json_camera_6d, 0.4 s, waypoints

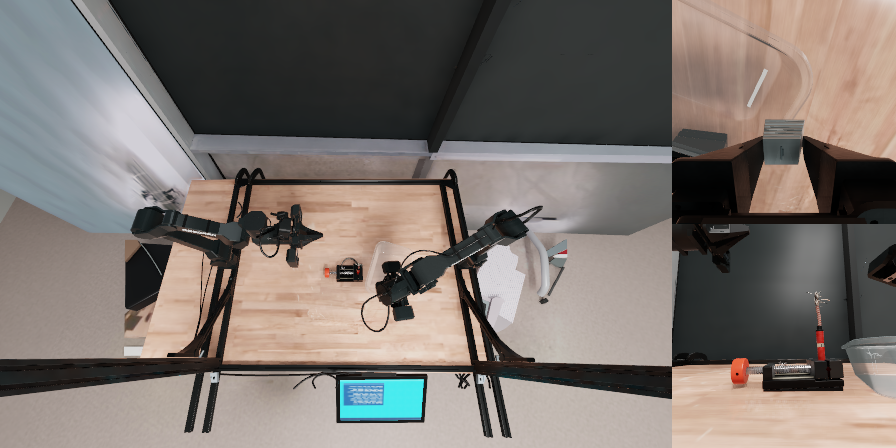R 181 242 938, -25 46 86, 15 89 -43, 30. Camera 1043, -1 -43 -90
{"arm": {"position": [0.181, 0.242, 0.938], "rotation": [0.958, -0.023, 0.287, 0.151, 0.889, -0.432], "gripper": 0.030}}

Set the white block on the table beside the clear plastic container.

{"arm": {"position": [0.169, 0.279, 0.921], "rotation": [0.786, -0.399, 0.472, 0.584, 0.730, -0.354], "gripper": 0.000}}
